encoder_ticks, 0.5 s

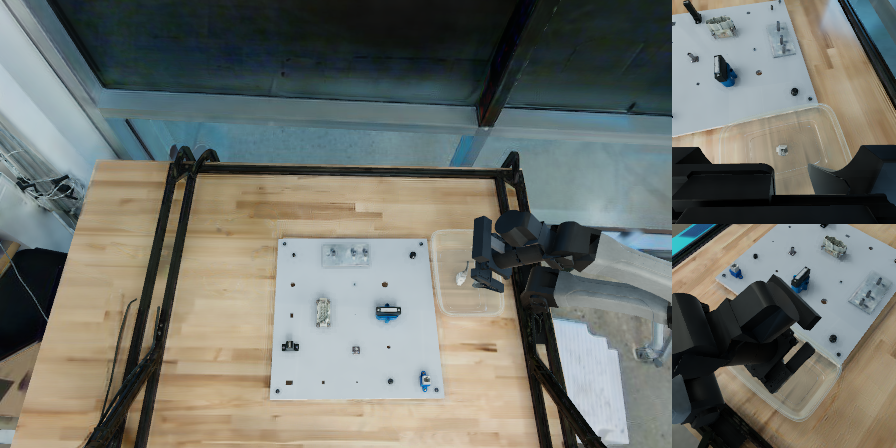R joints -25 36 32 -52 -8 -13, 147 -53 84, 56 -11 -82, -18 -98 0, 74. Camera 499 298 1039, -1 -44 -90, -100 -1 2
1761,2460,2412,1456,1957,1906,74

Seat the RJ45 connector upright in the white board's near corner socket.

1765,2476,2370,1541,1952,1910,33
